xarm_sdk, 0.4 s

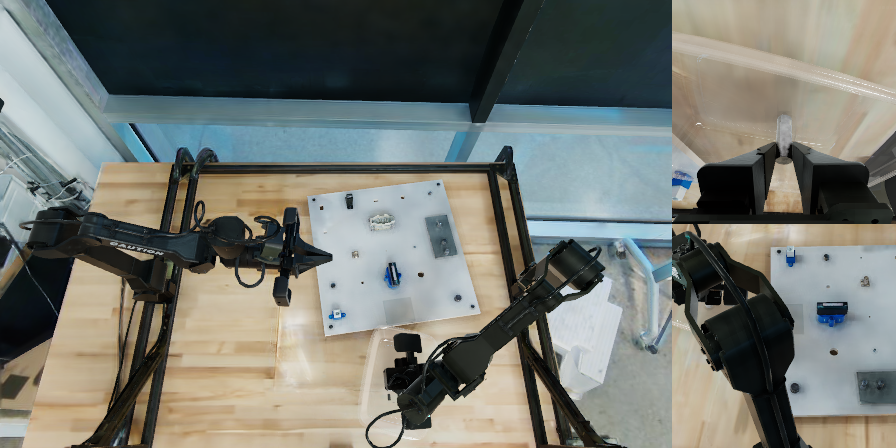R 350 219 45, 48 0 -88, -5 100 -2, 16. Camera 477 305 1038, 0 -43 -90, -100 0 0
arm.set_servo_cartesian([350.1, 219.1, 45.5, -178.7, 28.3, -176.7])
arm.set_gripper_position(168)

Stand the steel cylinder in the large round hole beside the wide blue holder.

arm.set_servo_cartesian([344.2, 209.6, 110.4, -178.7, 29.7, -177.4])
arm.set_gripper_position(0)
